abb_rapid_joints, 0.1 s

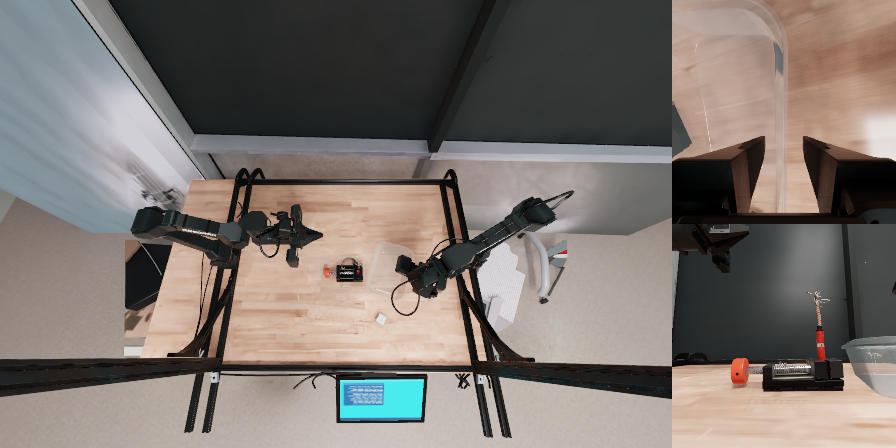R joints 27 73 37 -41 13 -48, 225 70 58, 32 -10 -94, -90 28 -33, 30. Camera 484 338 1043, 1 -43 -90, -100 -1 -1
MoveAbsJ [26.9,72.7,37.4,-40.7,12.7,-47.5], vmax, fine, tool0;
g_MoveTo 30.1;

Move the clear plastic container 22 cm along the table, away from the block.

MoveAbsJ [26.2,74.3,36.0,-37.5,12.6,-48.1], vmax, fine, tool0;
g_MoveTo 22.3;
